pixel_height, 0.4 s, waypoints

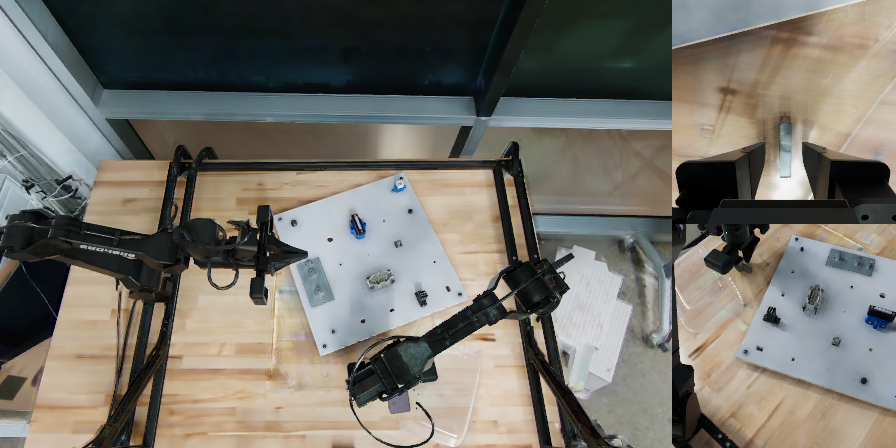R 115 1048 99, 0 100 0, 99 0 13, 30. Camera 1065, 0 91 42, 100 0 0

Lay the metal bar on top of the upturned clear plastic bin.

R388375015500501500470
